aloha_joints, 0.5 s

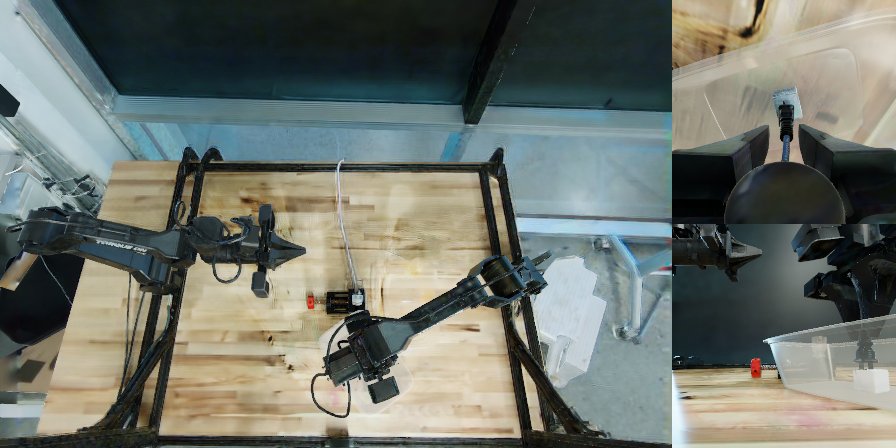R joints 26 128 108 -68 0 7, 393 193 70, 2 1 -100, -34 94 0, 24. Camera 466 297 1042, 1 -42 -91, -100 -1 0
[0.459, 2.238, 1.886, -1.194, 0.005, 0.116, 0.30]

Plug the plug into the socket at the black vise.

[0.458, 2.239, 1.878, -1.186, 0.003, 0.114, 0.00]
